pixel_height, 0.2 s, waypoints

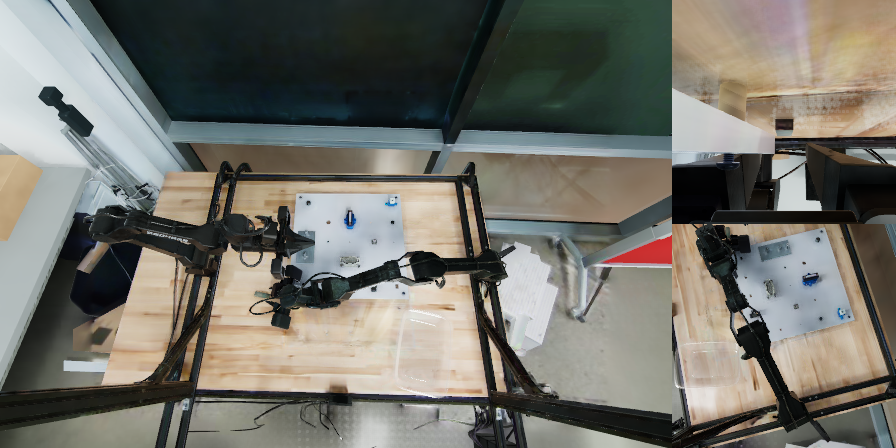R -224 985 211, -84 52 16, -19 0 -98, 36. Camera 1015, -2 91 42, 100 2 0

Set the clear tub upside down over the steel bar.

R270296032502500499501
